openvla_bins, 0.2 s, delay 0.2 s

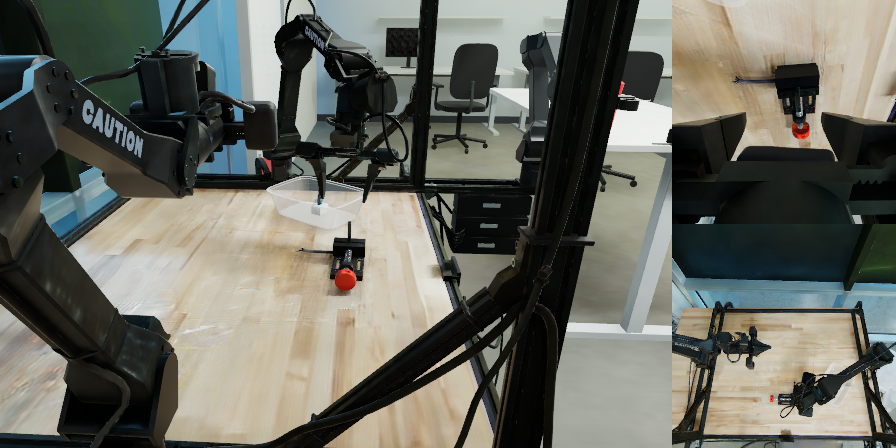R 14 -54 888, -10 99 3, 98 10 -17, 73. Camera 414, 0 -92 -39

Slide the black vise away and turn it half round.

128 141 124 149 129 125 255
